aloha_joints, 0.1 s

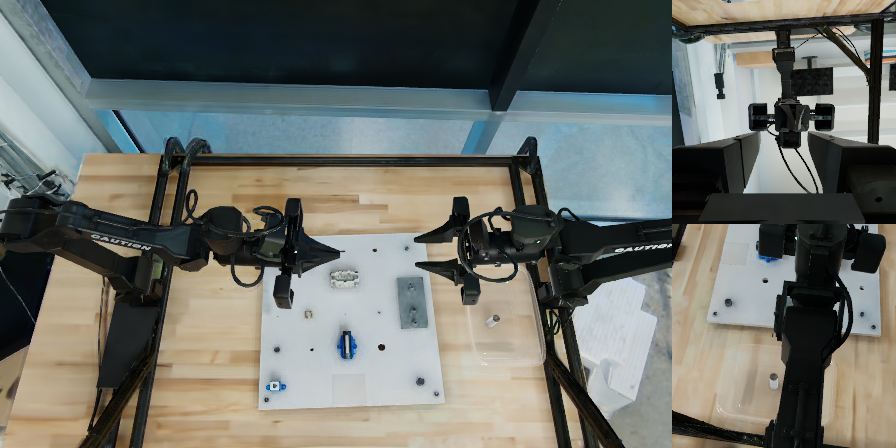R joints 0 50 33 8 1 4, 339 0 283, 99 0 -17, 1 100 6, 43. Camera 487 312 1042, 0 -43 -90, -100 -1 0
[0.006, 0.871, 0.569, 0.136, 0.009, 0.063, 0.54]

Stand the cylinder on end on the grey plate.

[0.031, 0.748, 0.605, -0.247, -0.015, 0.018, 0.52]
